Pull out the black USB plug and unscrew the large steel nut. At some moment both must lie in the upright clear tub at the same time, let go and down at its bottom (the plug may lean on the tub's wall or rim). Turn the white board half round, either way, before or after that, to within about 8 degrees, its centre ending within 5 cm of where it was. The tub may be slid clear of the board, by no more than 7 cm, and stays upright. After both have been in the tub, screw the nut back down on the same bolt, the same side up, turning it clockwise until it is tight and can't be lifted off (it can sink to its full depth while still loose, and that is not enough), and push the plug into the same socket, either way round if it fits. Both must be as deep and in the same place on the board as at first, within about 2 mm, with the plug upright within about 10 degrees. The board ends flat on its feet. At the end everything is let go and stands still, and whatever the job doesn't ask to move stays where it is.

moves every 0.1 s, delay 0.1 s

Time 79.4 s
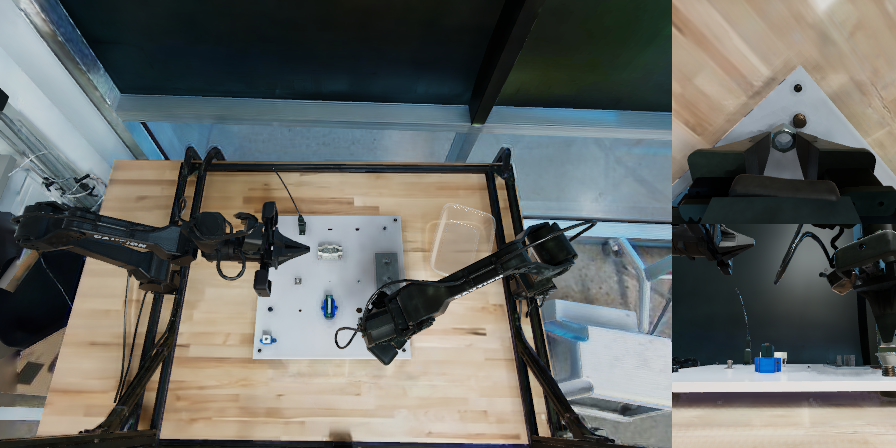C565 R536746292499600500431500427023

R495504496
R496504496
R496504496
R496504496
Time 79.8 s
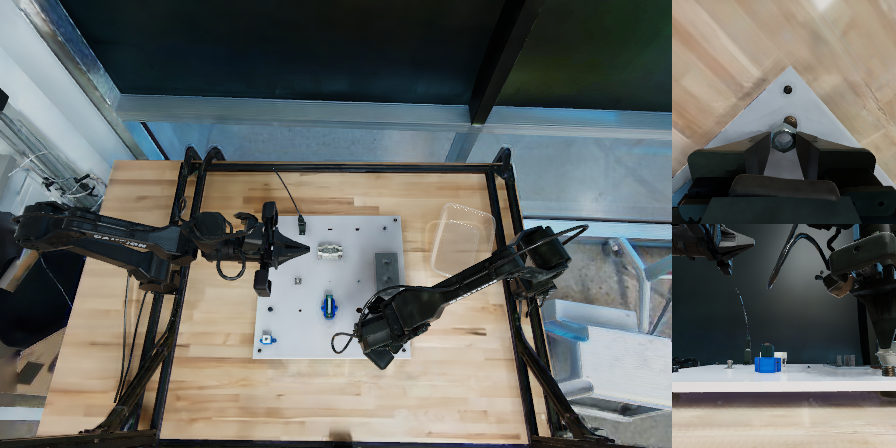C565 R534748290499600500431500427023

R496503497
R498502498
hold
hold
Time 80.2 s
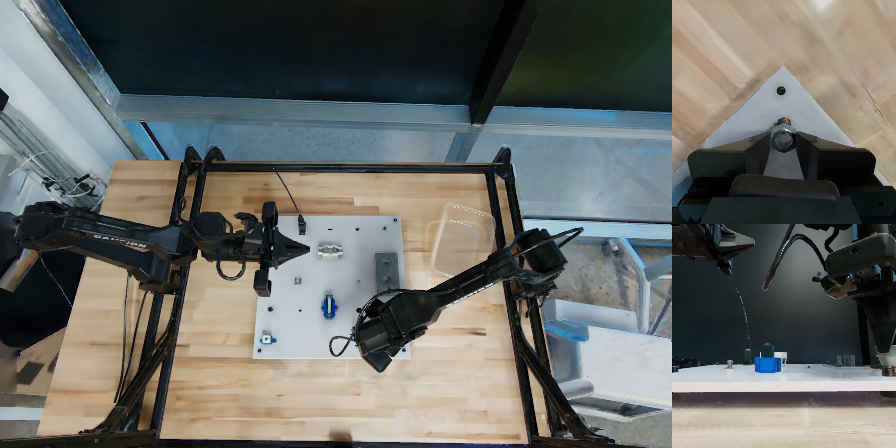C565 R533749289499600500431500427023

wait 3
R500504500
R500507501
R500508500
R501508500
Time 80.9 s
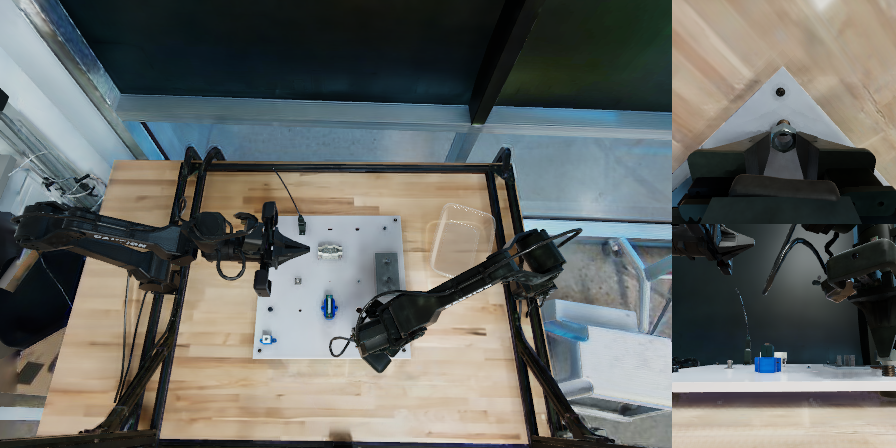C565 R533751289499600500431500428023

R500505500
R500505500
R500505501
R500505500
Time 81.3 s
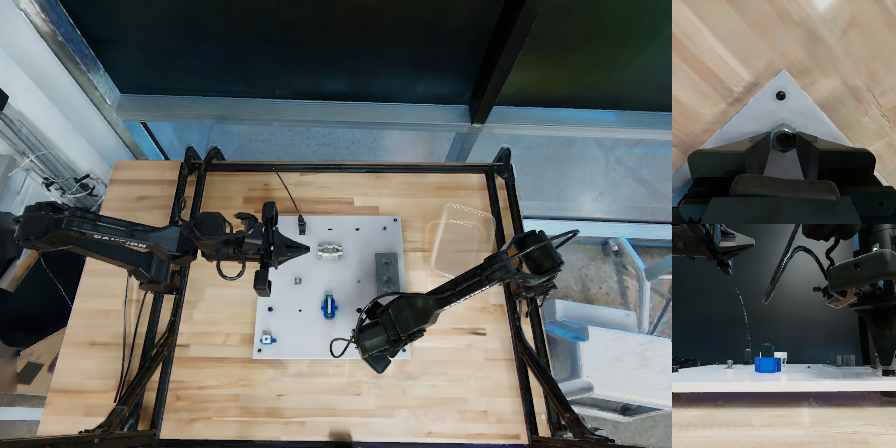C565 R533753288500600501431500427023

R500505500
R500506501
R500505500
R500503500
